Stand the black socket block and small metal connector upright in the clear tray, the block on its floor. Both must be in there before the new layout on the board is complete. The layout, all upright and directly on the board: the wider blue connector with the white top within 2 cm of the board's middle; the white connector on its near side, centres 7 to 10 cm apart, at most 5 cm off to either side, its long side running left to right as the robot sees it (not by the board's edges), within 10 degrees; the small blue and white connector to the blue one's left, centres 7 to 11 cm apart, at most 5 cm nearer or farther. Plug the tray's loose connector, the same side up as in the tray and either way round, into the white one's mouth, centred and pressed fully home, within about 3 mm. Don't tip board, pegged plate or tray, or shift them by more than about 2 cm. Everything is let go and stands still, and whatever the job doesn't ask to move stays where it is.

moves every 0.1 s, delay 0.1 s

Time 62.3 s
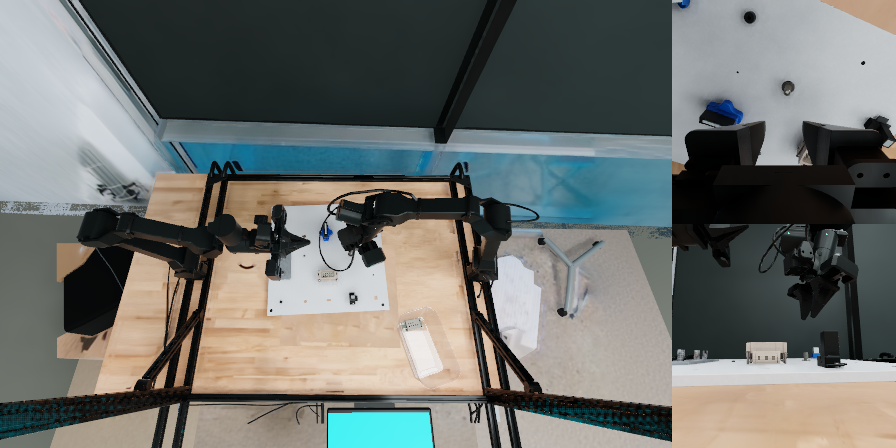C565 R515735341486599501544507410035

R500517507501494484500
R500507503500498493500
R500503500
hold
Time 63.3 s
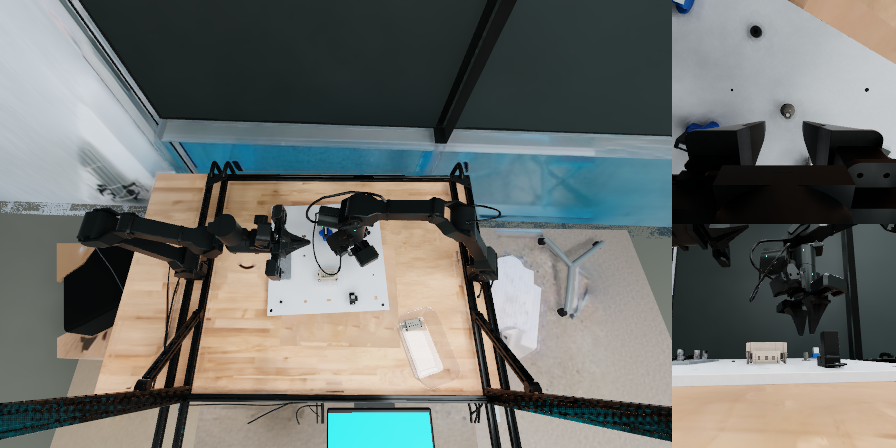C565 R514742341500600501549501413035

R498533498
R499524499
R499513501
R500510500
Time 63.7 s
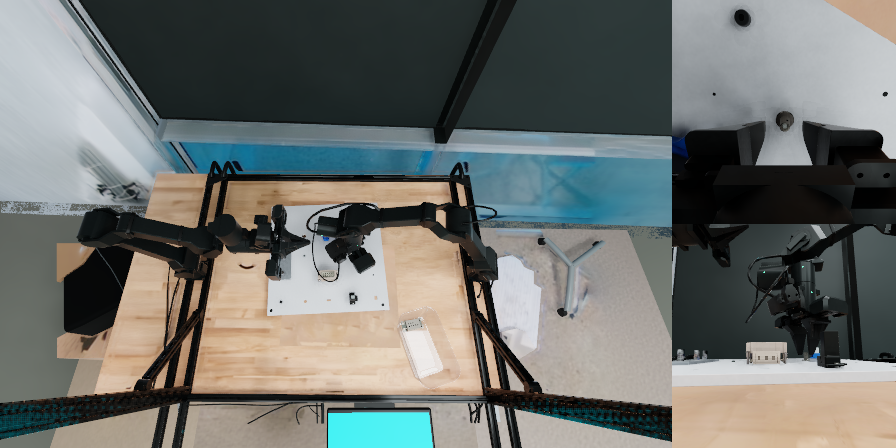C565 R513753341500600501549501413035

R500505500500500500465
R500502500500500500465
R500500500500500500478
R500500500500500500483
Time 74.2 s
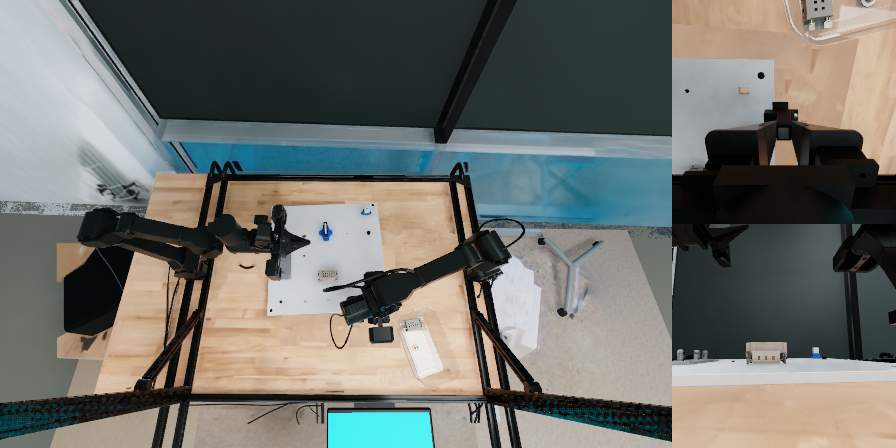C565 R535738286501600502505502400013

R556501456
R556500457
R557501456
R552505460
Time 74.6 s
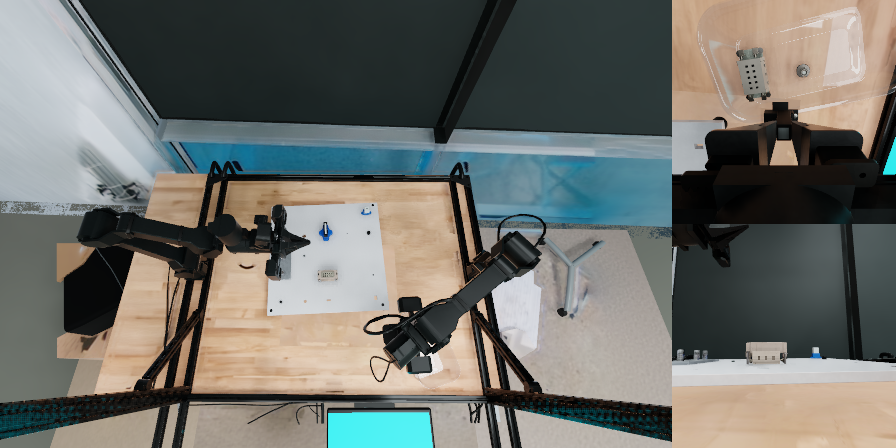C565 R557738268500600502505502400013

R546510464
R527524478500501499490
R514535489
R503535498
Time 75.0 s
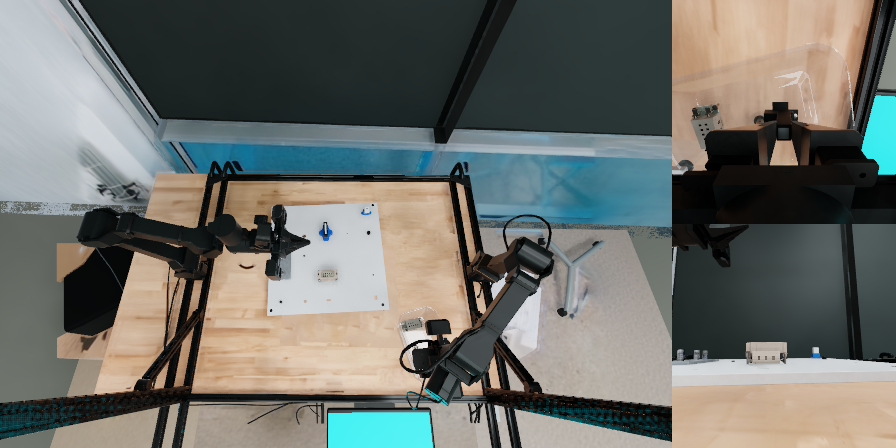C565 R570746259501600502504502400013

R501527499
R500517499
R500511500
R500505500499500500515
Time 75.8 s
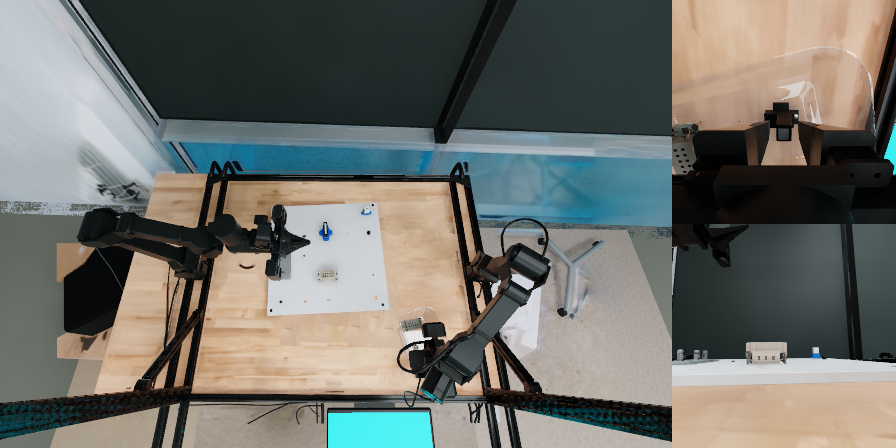C565 R570755259500600502505502400027

hold
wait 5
R499492500
R500485500
R498471501
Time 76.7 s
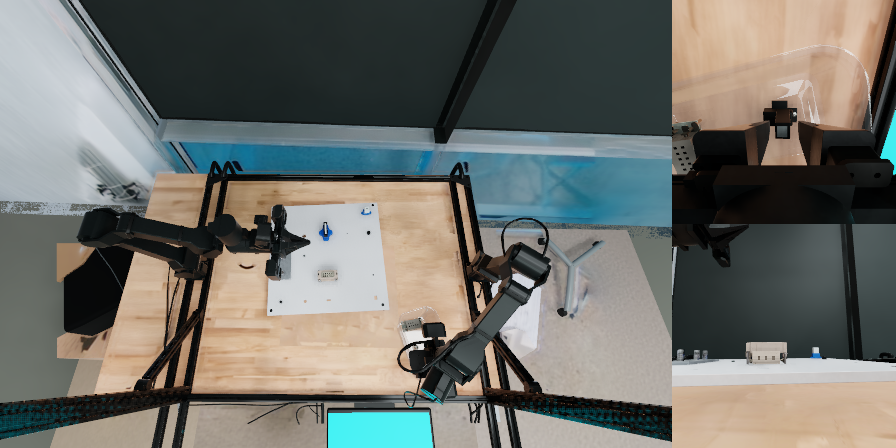C565 R570752258500600501505501400027

R498461504
R486466518500500502500
R477479533500500504500
R465491547500500505500
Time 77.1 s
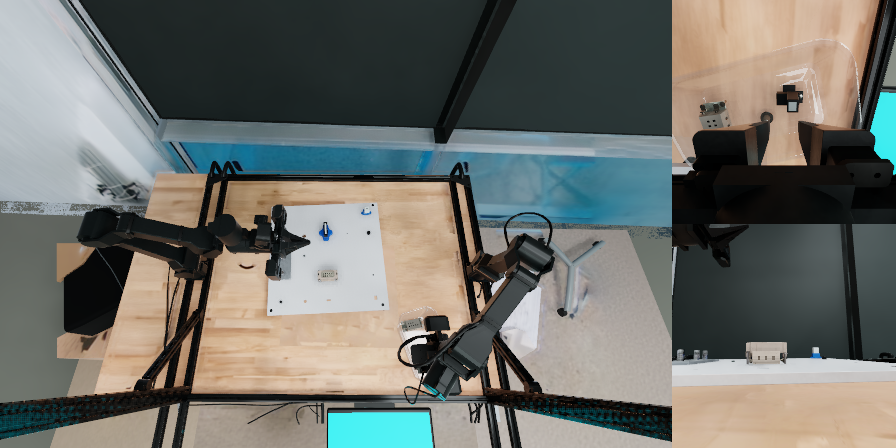C565 R565740265498600501504501400027

R460498555501500506500
R458500558501500506500
R458500558501500506500
R458499557500500506500
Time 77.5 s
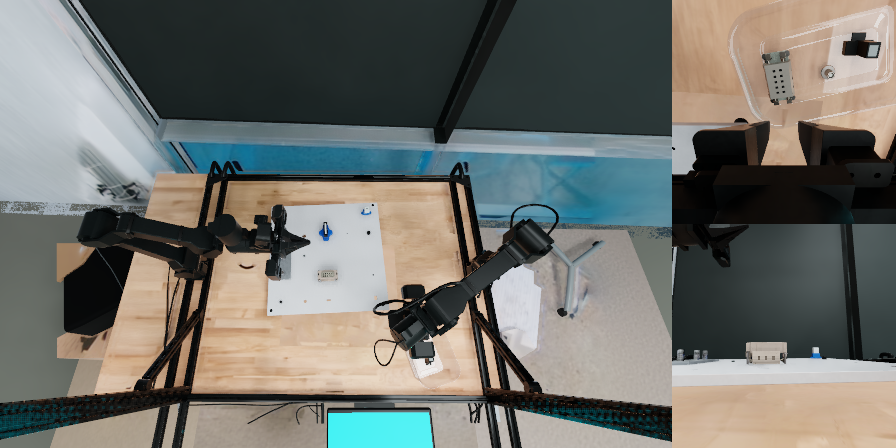C565 R549739287491600501504501400027

R457499558500500506500
R458499558500499506537
R458499557501499506537
R458499557501500506525
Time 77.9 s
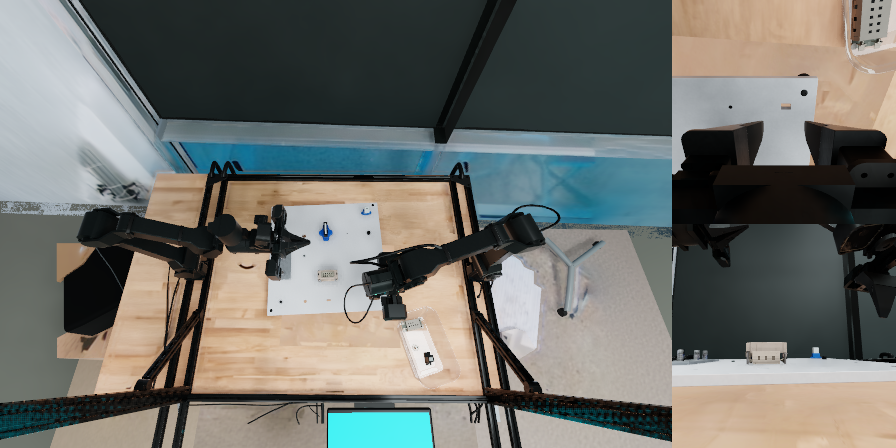C565 R532739310483599500505501400058

R458499557500500506506
R458498557500500506500
R457498557500500506500
R457498557500499506500
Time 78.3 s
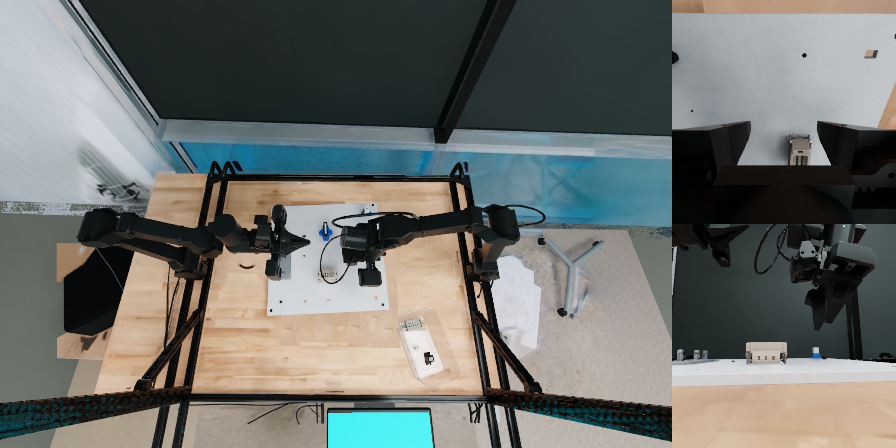C565 R515739332476597500504501400063

R458498557500499506500
R462498552500500505500
R465499548500500505500
R475500533500500503500
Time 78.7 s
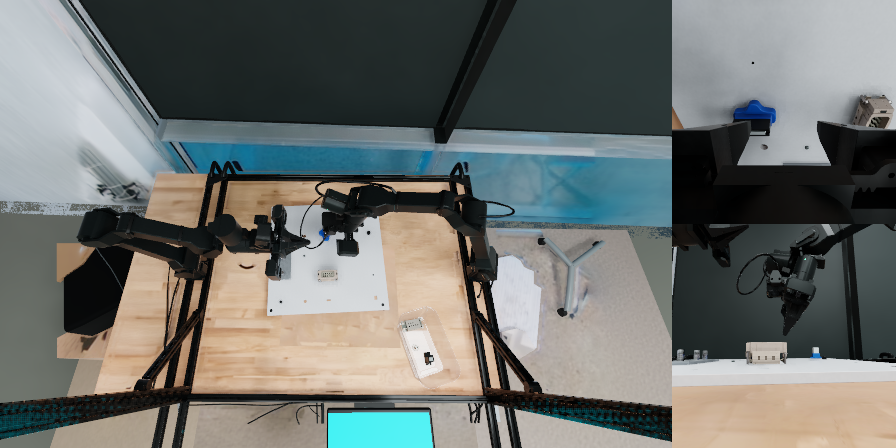C565 R499739353468595499504500400063

R485500521500499502500
R493500508
R498501503
hold
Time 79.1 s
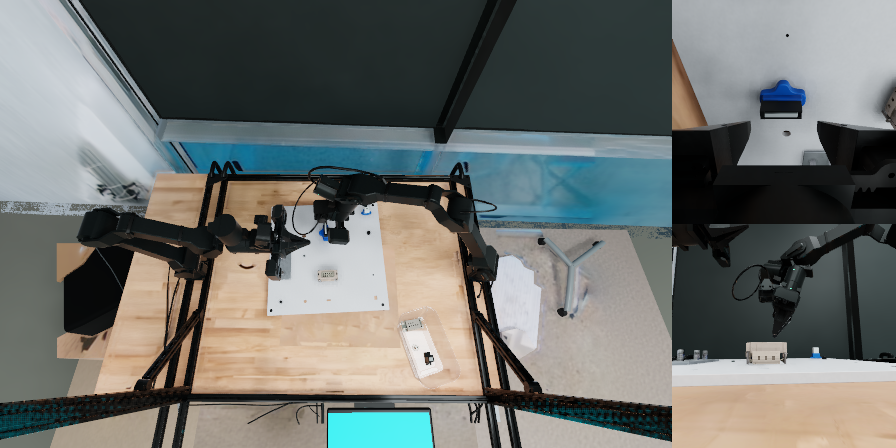C565 R495739359467594499505500400063

hold
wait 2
R494505500
R488509499
R488516500
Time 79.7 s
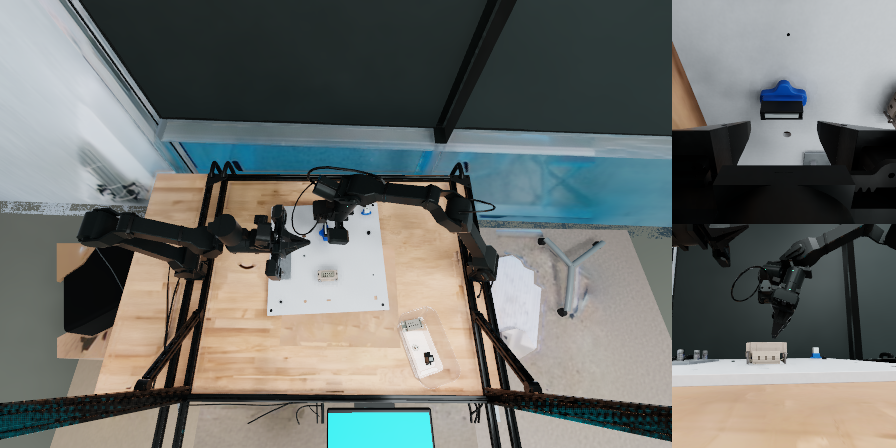C565 R493741359467594498505500400063

R493522501
R497519501
R500512500
R500504500501500500460
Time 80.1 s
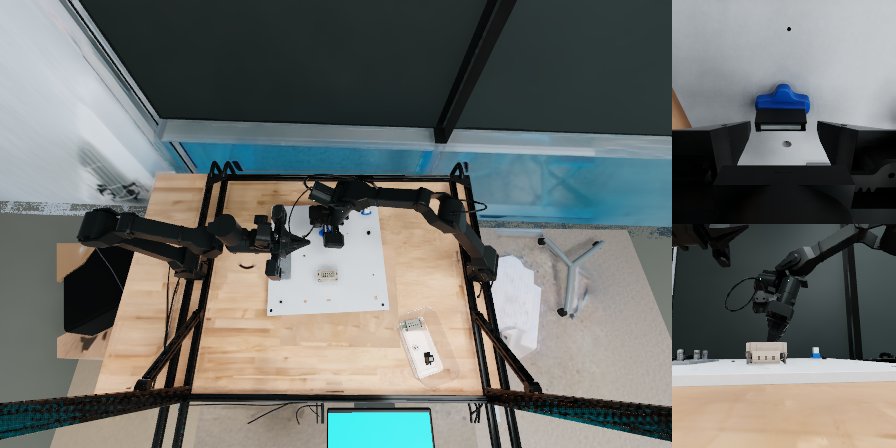C565 R491747358467594498505500400063

R500502500501500500460
R499500500500501500460
R500500499500500500460
R499499499500500501460
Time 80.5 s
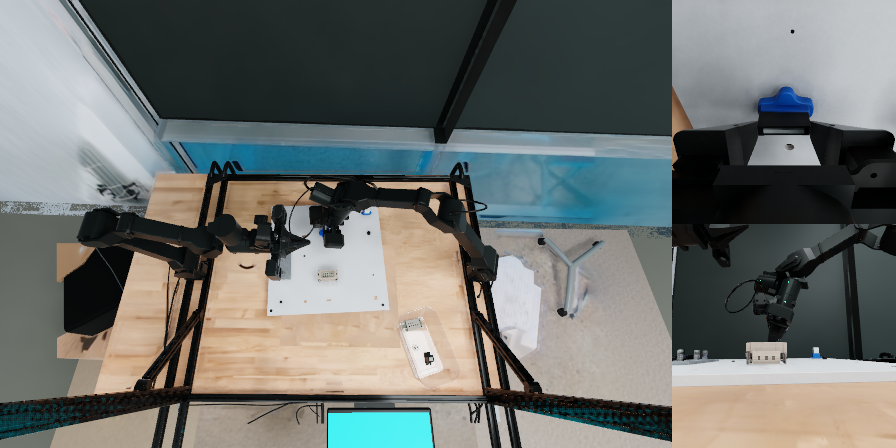C565 R492748359467594499505501400047

R499500499500500500460
R500495499
R500488500
R500485500
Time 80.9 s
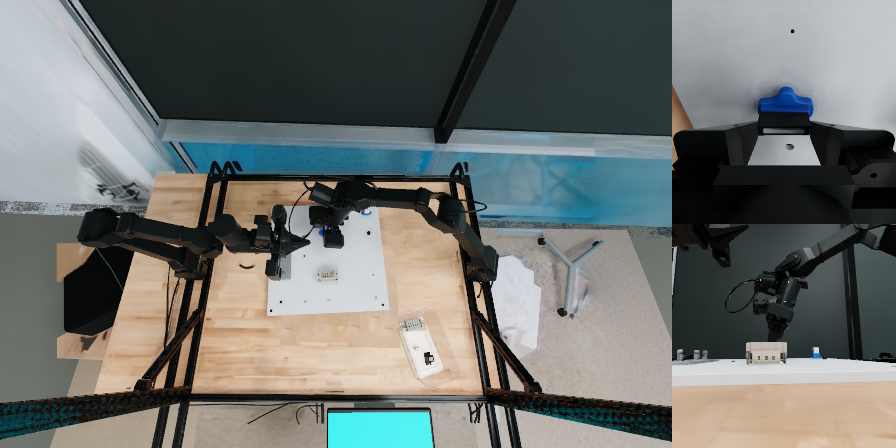C565 R492746359467594499505501400047

R500484500
R500491501
R500497501
hold
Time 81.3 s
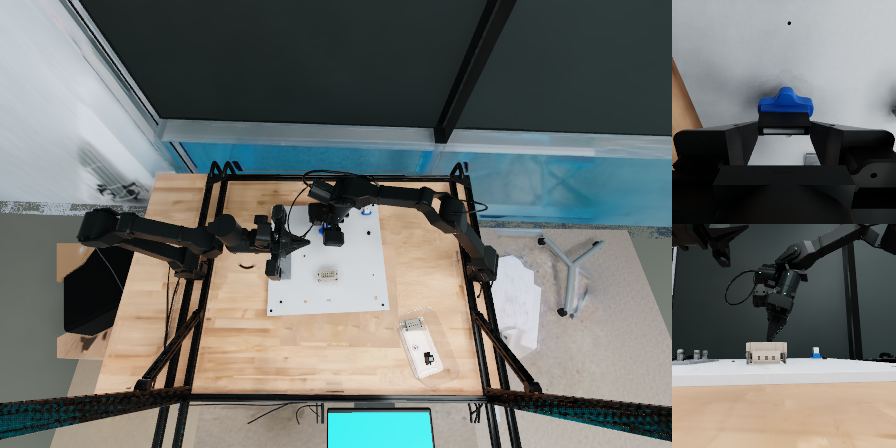C565 R491742358467594499505501400047

hold
R501501495
R501501489
R501501474
R502501464
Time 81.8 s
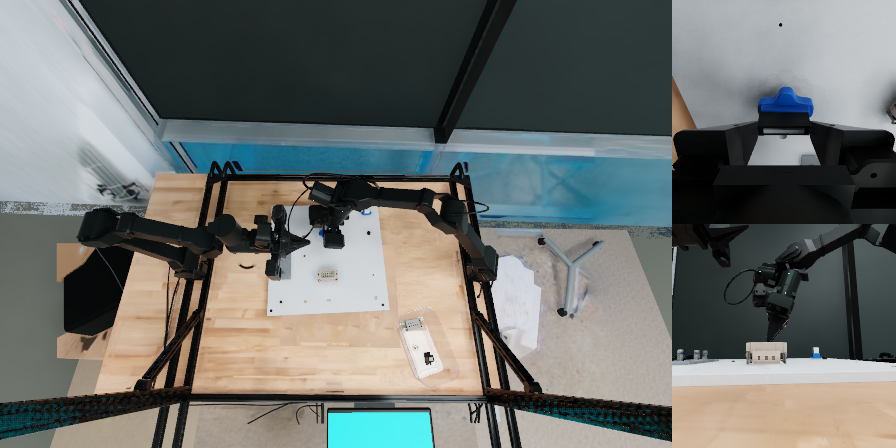C565 R492743354467594499505500400047

R501504460
R501506464499500500490
R501509478
R500511489
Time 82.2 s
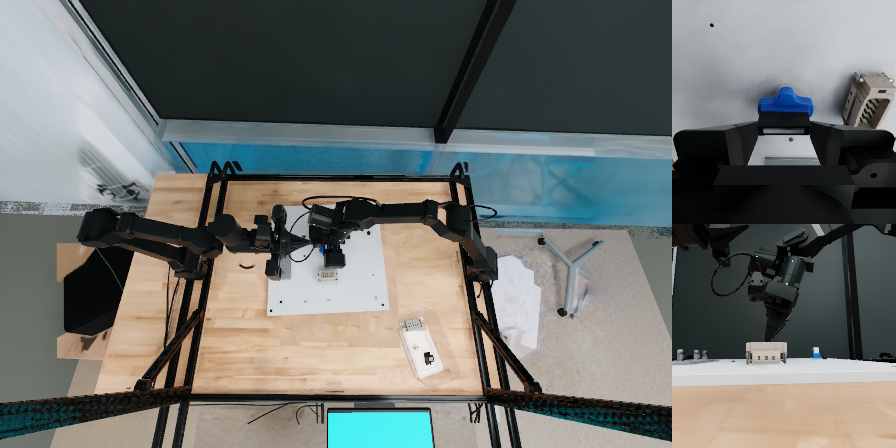C565 R492745340467595498505500400047

R500510497
R500507498
R500503500500500500515
R499500501500500501515
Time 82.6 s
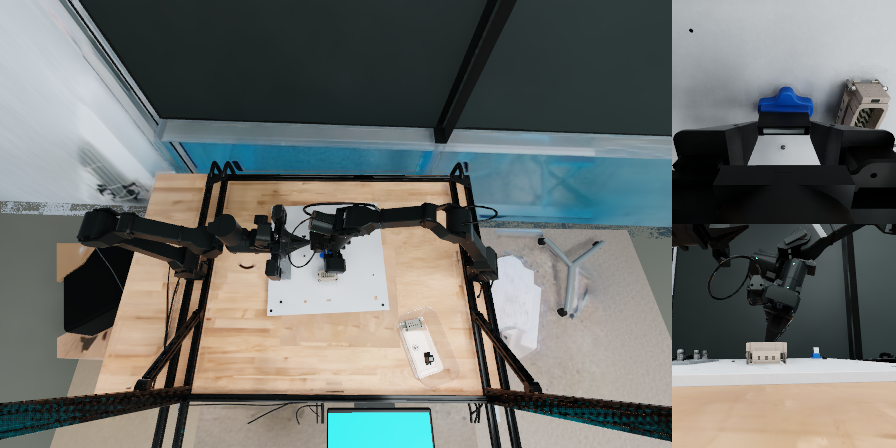C565 R492748339467594498505500400048

R500499501501500501513
R500500500
hold
hold
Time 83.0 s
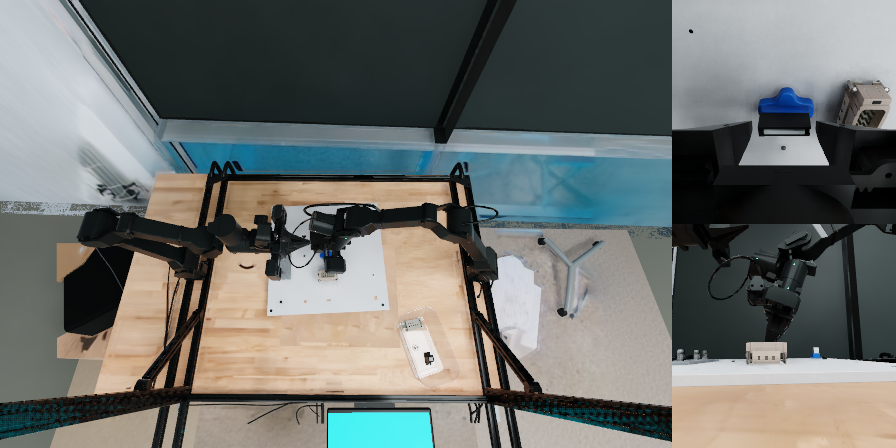C565 R492748339466594499505501400061

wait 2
R500494500
R501488500
R501480497
R501476495499500502500
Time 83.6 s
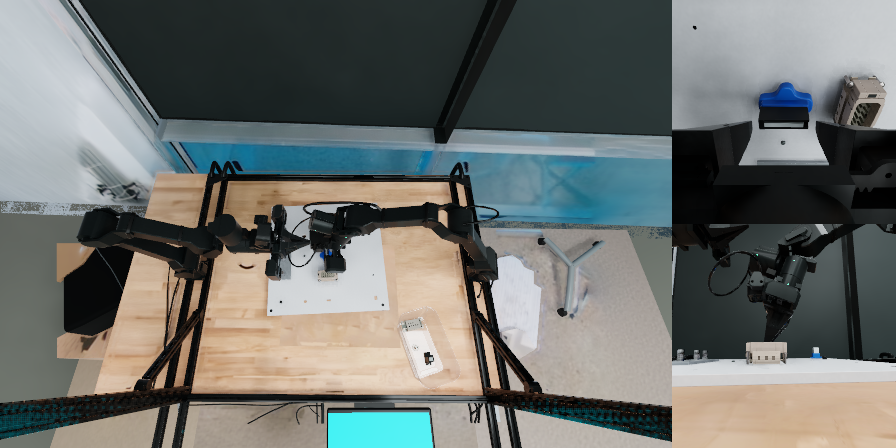C565 R493744339467594499505501400061

R501483481499500508491
R502492469499500513491
R502499469499499512494
R502499480500500508500
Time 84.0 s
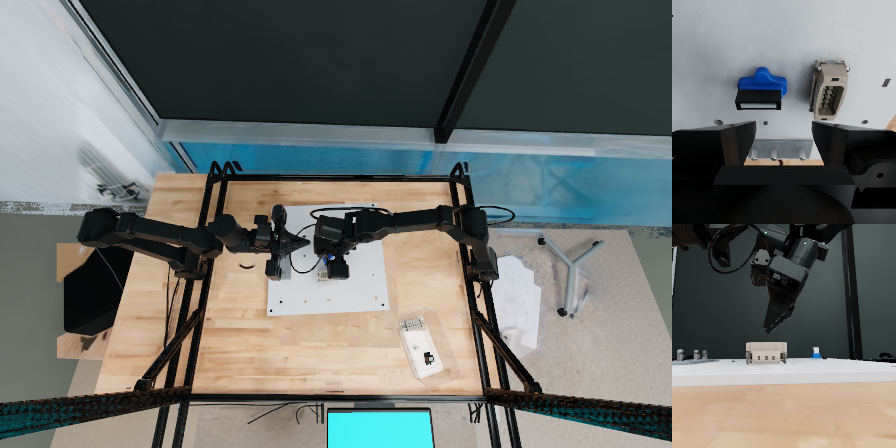C565 R493739329454589497505500400052

R502500492500500504500
R501500498
hold
hold
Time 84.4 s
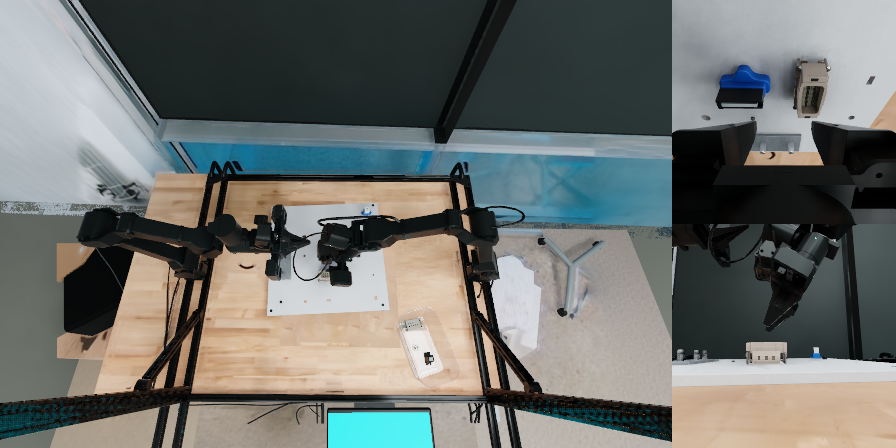C565 R493739328451587498505500400052

hold
hold
R500500494
R501500487
R500506481
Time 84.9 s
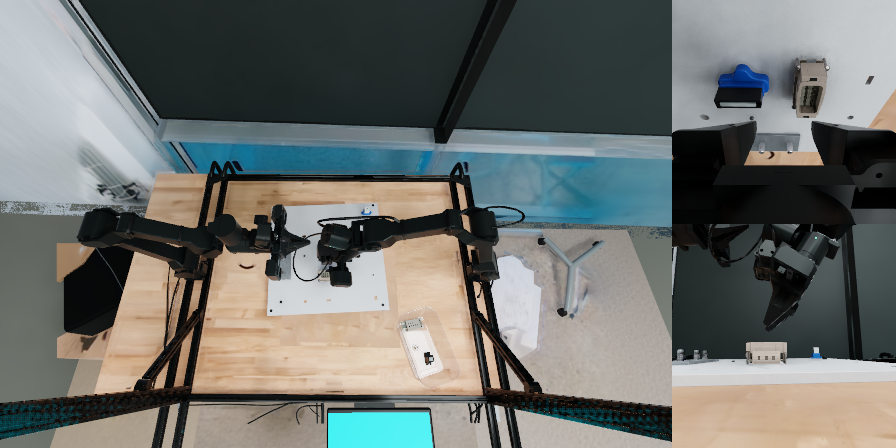C565 R493739325451587497506500400052

R500510479
R499520486
R500528495
R500526500
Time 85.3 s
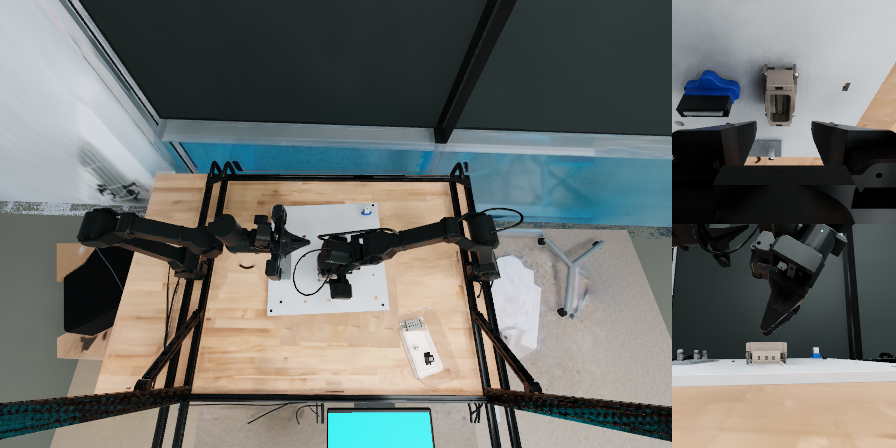C565 R493746319451587498505500400052

R500519500
R500512500
R500508500
R501504500500500499460
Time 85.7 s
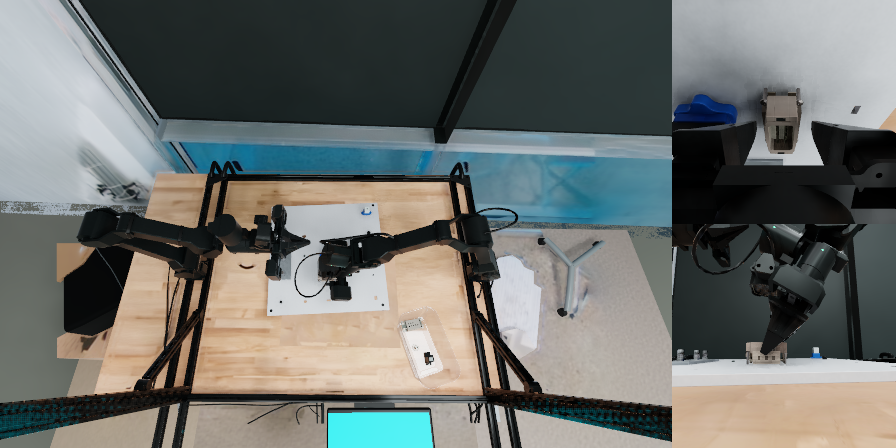C565 R493752320451587498505500400052

R501502500500500499460
R500501500500500500460
R499500499500500500467
R500501499500500500467
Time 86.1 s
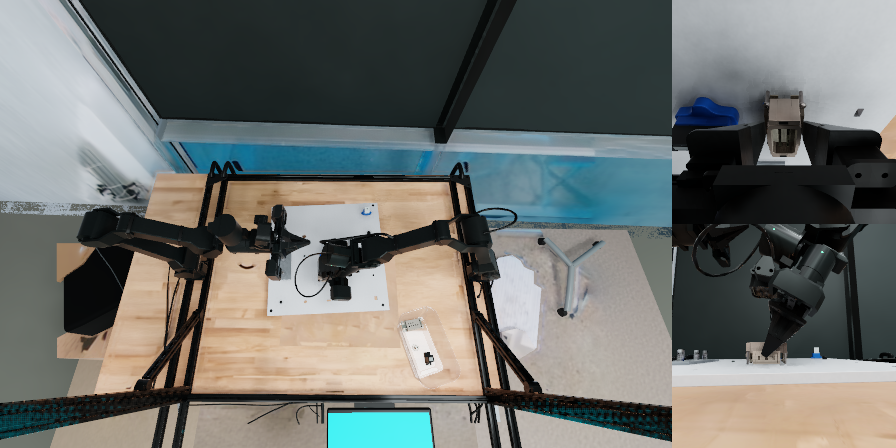C565 R494752320451587498505501400033

R500500499500500500467
R501495500
R500490500
R500486500
R500483500
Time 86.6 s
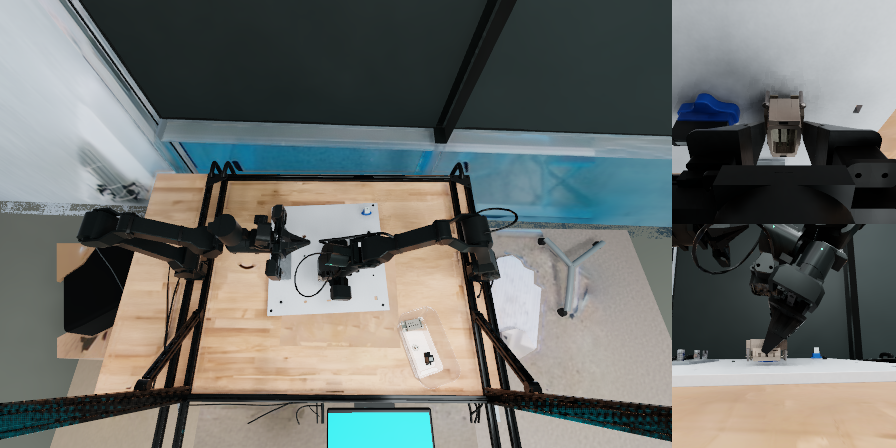C565 R494749320452587498505501400033

R500490500
R499495501
hold
hold
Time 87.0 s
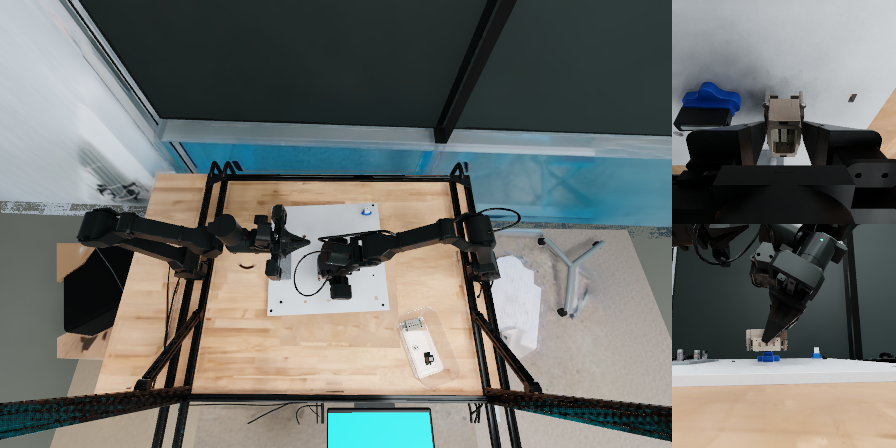C565 R494747320451587498505501400033

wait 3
R502499503500496500490
R504499505500491501490
R510501509501480500490
R514501512501471500490
R518501516501463500490
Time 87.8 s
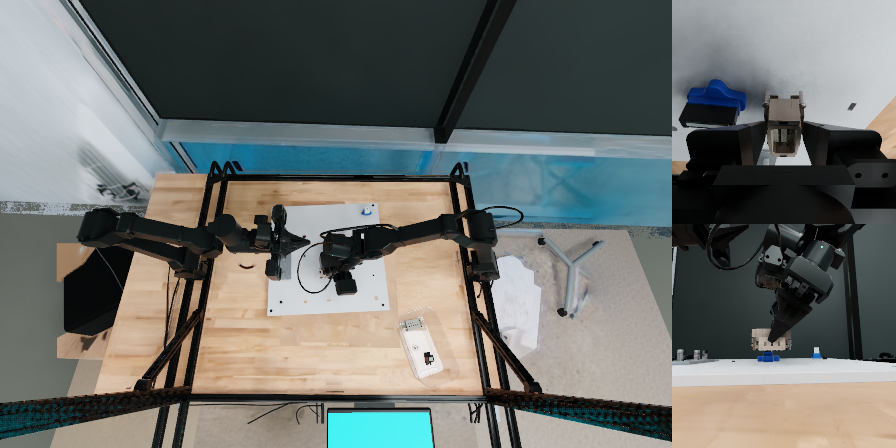C565 R497746323453587486529500404033

R521501517502459500490
R521501517502457500490
R521502518502457500490
R522504517501457500490
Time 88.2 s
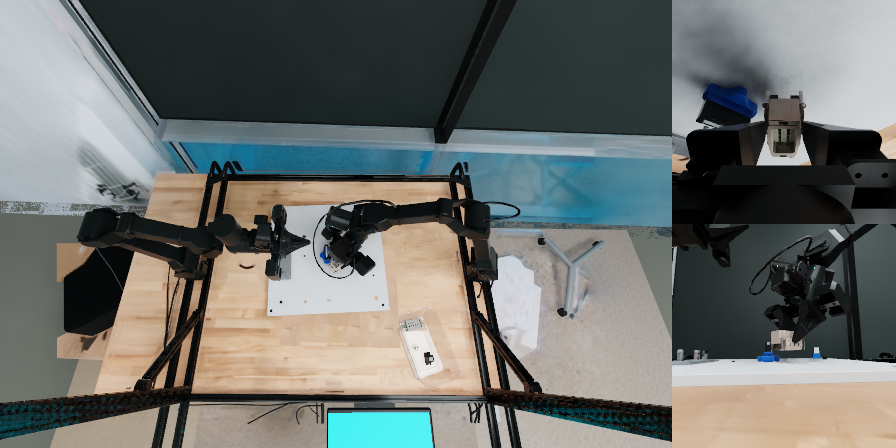C565 R505746330469587462577500437033

R522504518501457500490
R520505515501462500490
R517505514501466500490
R511509509501478499490
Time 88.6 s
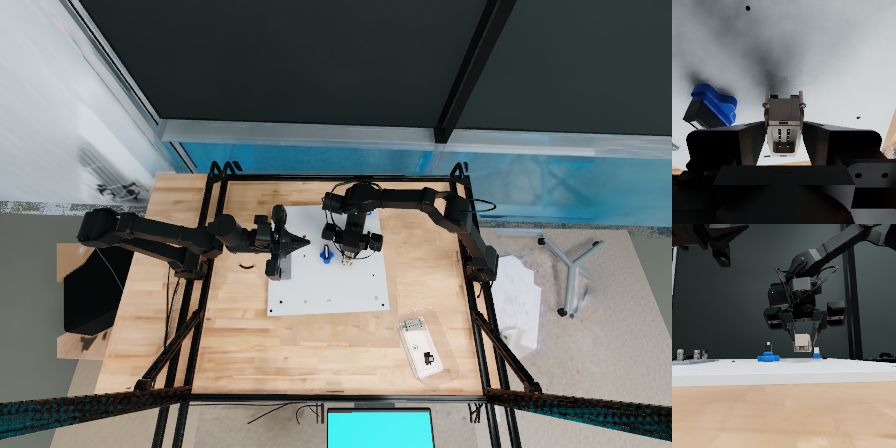C565 R512748336493587451599500485033

R506512506501486500490
R503511503500495500490
R501508501
R500505500500500500515
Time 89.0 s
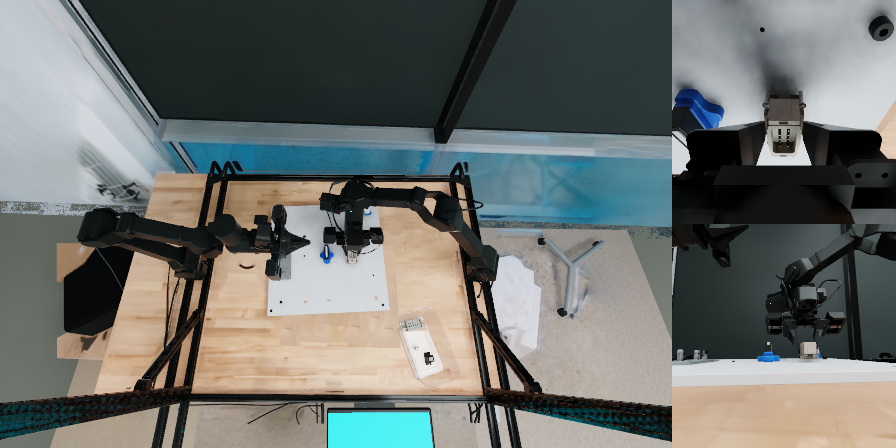C565 R514751338499587450600500498033

R501502500500500499515
R501500500500500499513
hold
hold
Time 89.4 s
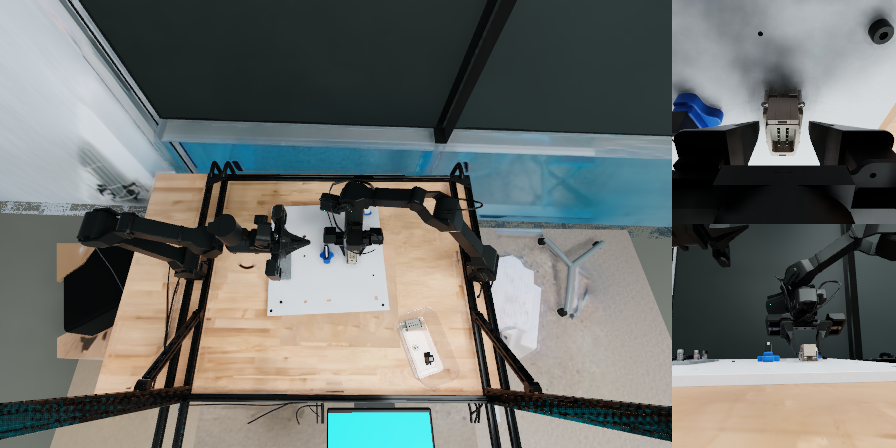C565 R514752338499587450600500498047

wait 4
R499494500
R499488500500500501500
R501477503501500501500
R503468505502500501500
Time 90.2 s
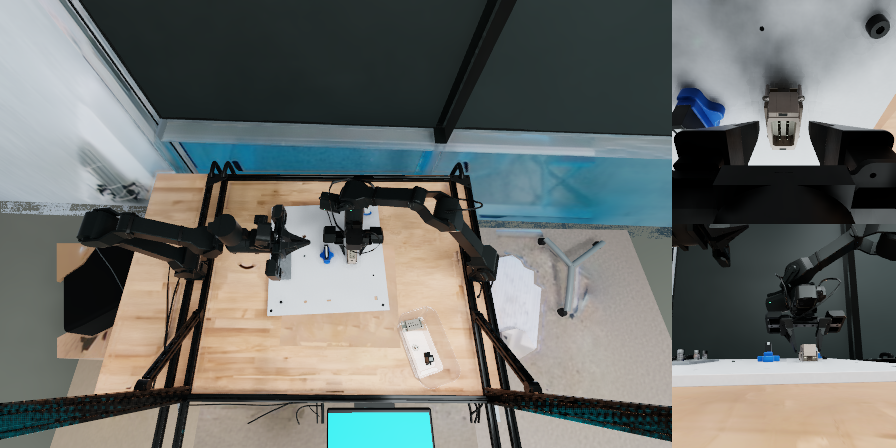C565 R514748338499587451600500498047

R510472520511500501500
R516482535519500501500
R523493550528499500500
R526498557532499500500
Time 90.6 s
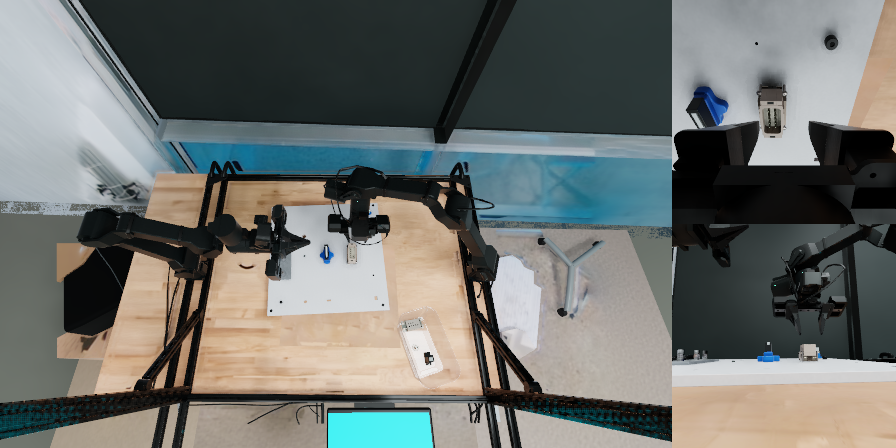C565 R519739350498596471600501499047

R527500561534499500488
R527500561534499500488
R525500554530499500492
R522499548526499500500
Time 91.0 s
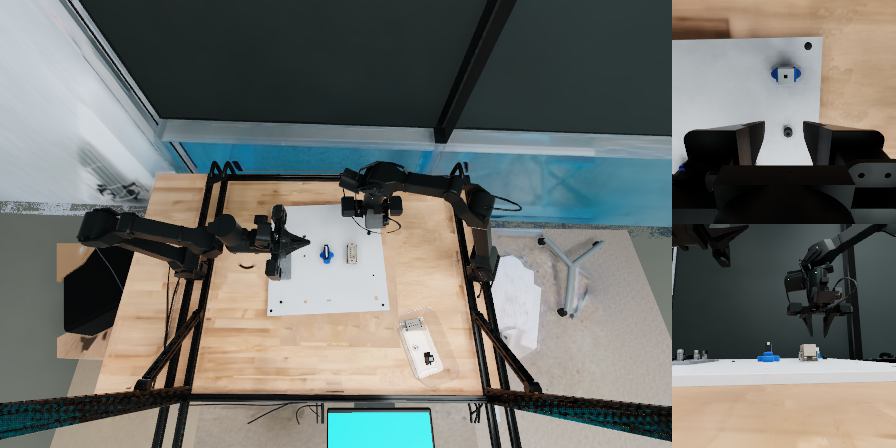C565 R530739374498599517600501503035

R515499532517499499500
R509499520511499499500
R504499509505500500500
R501500502
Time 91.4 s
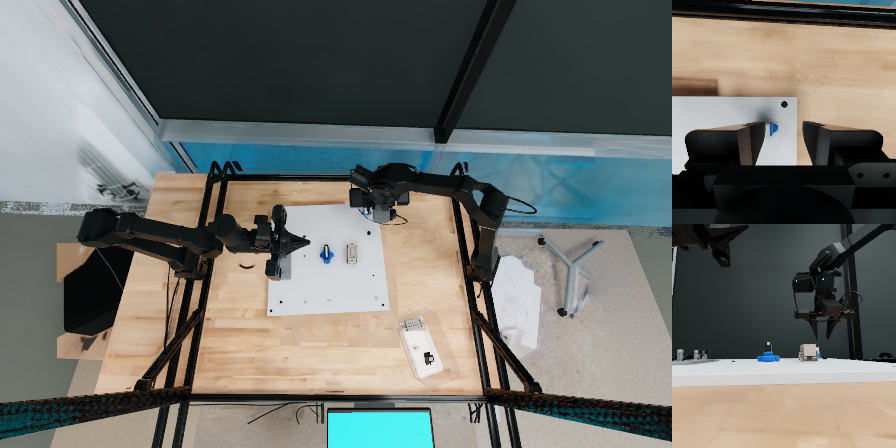C565 R534739383498594534600500505035

hold
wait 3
R493500496
R487500492
R482507491
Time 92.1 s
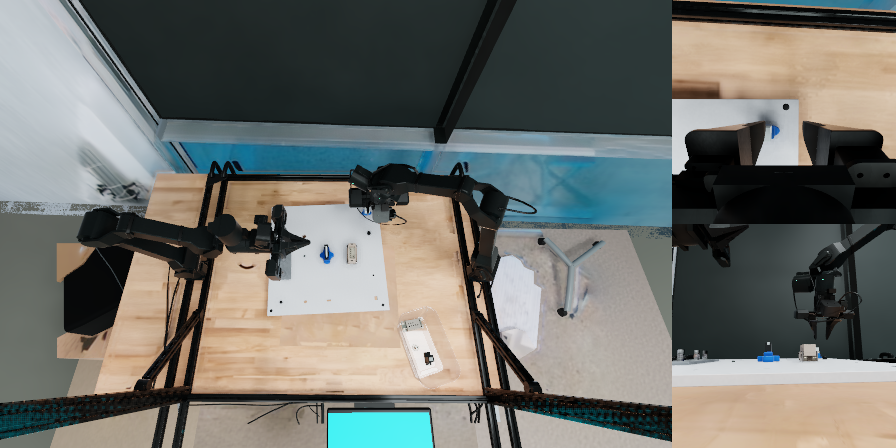C565 R531738381498594534600501505035

R483514492
R491520495
R497523498
R499518500
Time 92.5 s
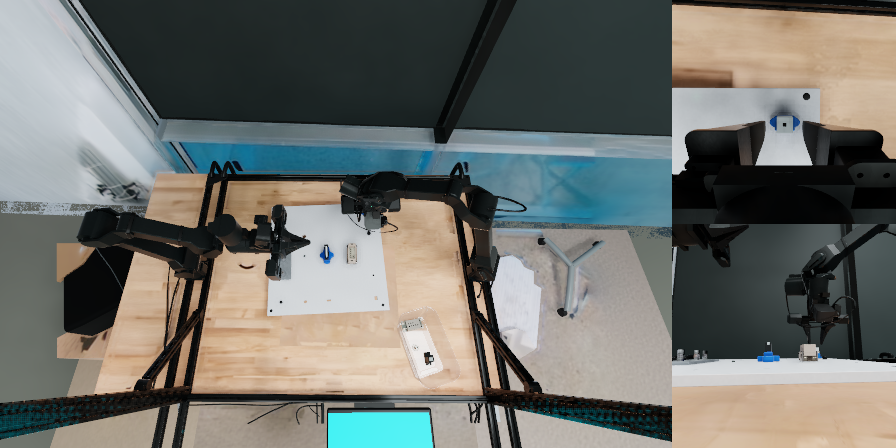C565 R527746379498594534600501505035

R500511501
R500504500500500500465
R500502500500500500465
R500501500500500500478
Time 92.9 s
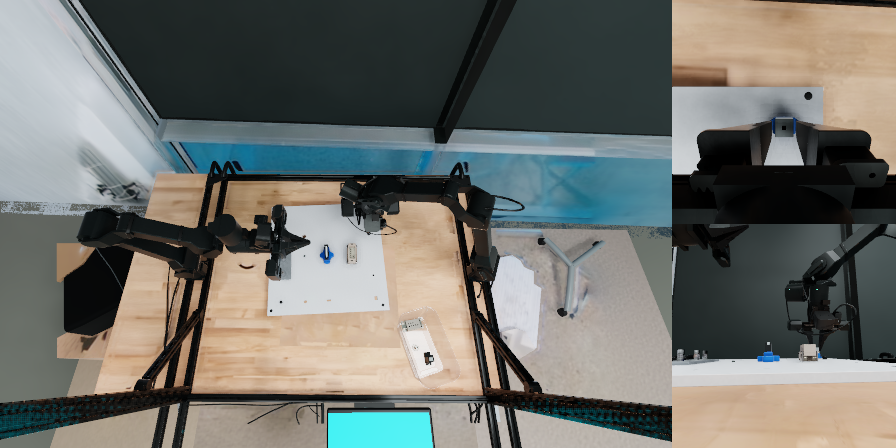C565 R527748379498594534600501505016

R500501500500500500484
R500501500500500500484
R500501500500500500484
R500495500
R500490500
R500476500
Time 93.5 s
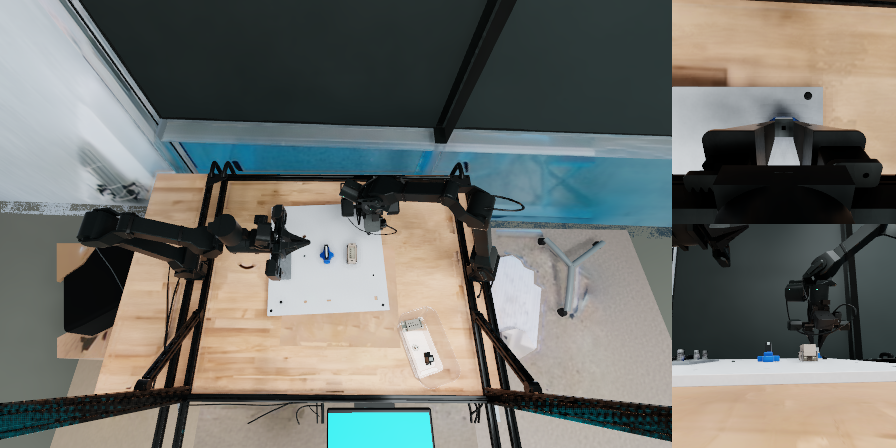C565 R527747379498594534600500505016

R501465500
R501460500
R501462499
R500472499
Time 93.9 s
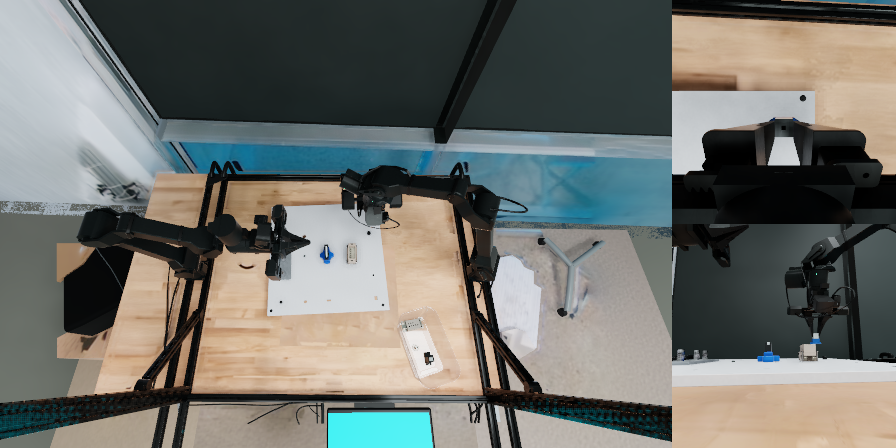C565 R527733379498594534600501505016

R501482500
R500492500
R500497500
hold
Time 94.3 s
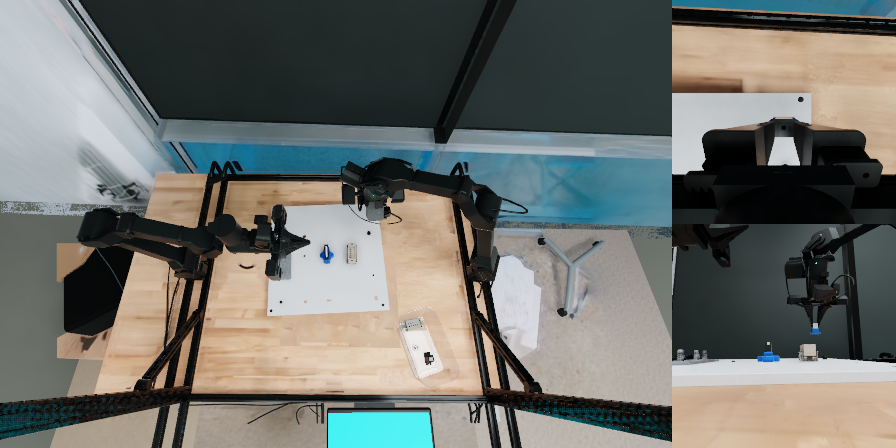C565 R527728379498594534600501505016

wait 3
R496500493500498500490
R492499487500496500490
R482499469500491500490
R474499457500487500490
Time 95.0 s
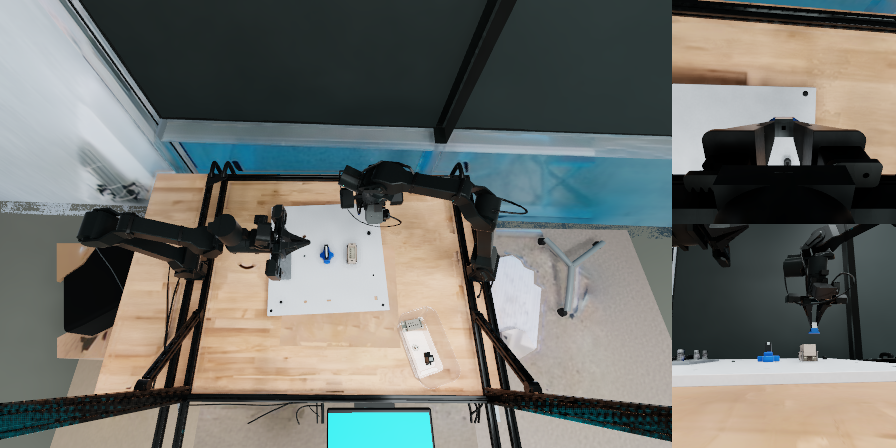C565 R524728374496594534599501510016

R467500444500484500490
R465500440500483500490
R464499438500482500490
R465499439500482500490
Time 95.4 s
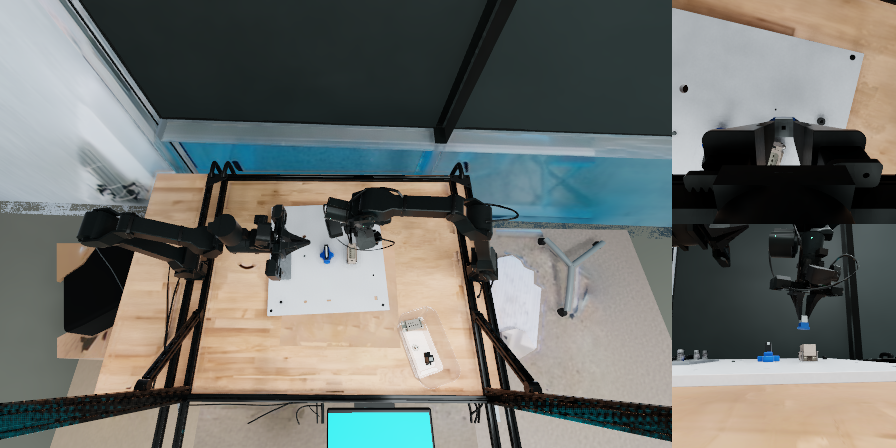C565 R511728350488594532594500534016

R465499439500483500490
R465499438500483500490
R467509443500484500490
R500500500500500500490
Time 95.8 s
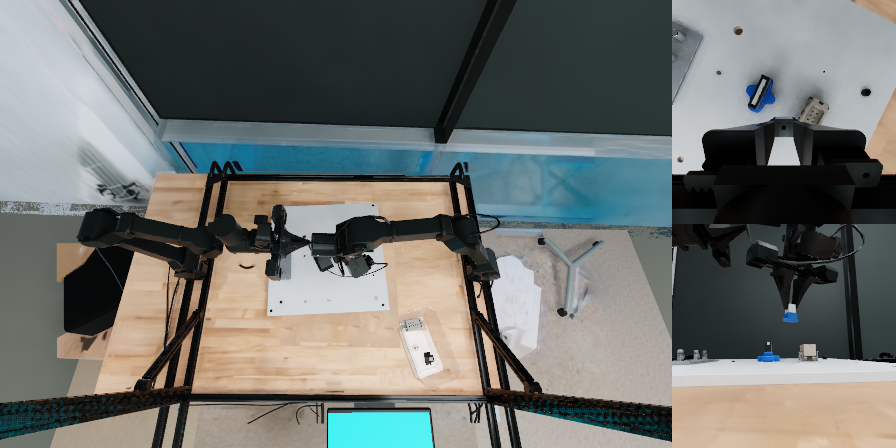C565 R506729336490595530588494547016

R500500500500500500490
R499499498
R506505502500500497490
R503499504
